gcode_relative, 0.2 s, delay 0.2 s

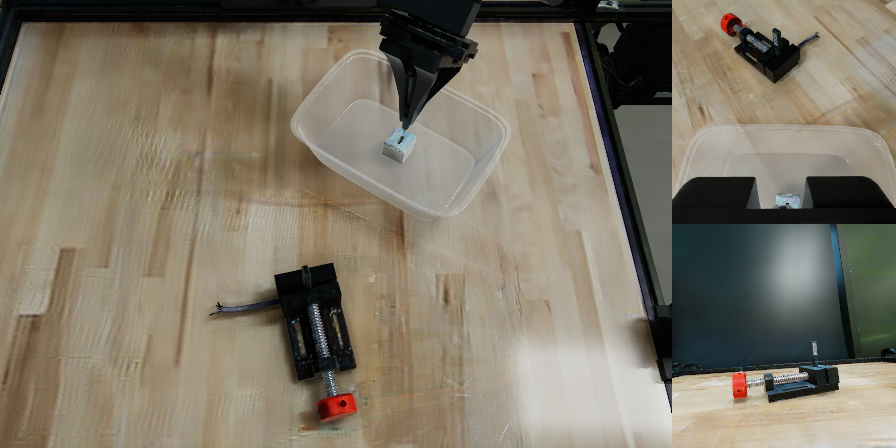R 238 125 74, 58 -36 -73, -54 -84 -2, 5. Camera 628 43 584, -45 0 -89, 0 100 0

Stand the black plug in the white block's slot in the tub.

G91 G1 X-1.3 Y0.3 Z-3.5 A-0.3 B0.2 C0.5 S0.0
